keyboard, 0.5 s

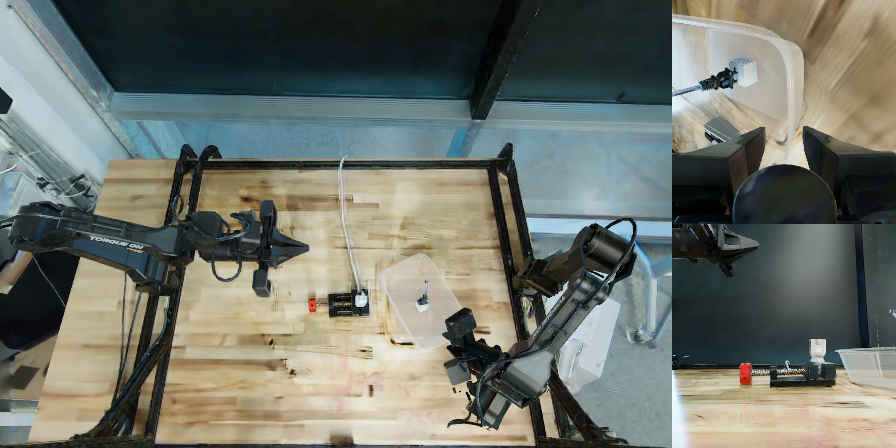R 248 943 152, -39 81 44, 35 58 -74, 30. Camera 1018, -1 90 43, 100 1 0

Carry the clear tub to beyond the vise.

> a4 f14 w6 x30
